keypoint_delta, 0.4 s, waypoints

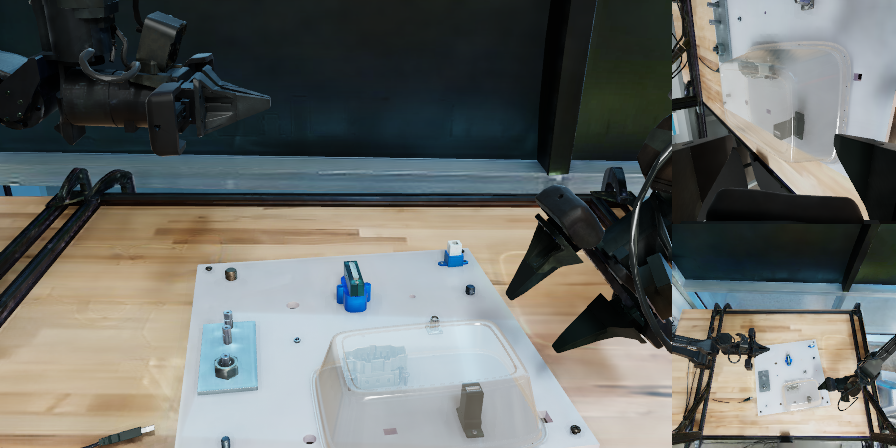R 193 344 504, -75 65 -11, 64 76 8, 80. Camera 464, 0 44 90, 100 0 0

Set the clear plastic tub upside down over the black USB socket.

R503483500503508501508503502
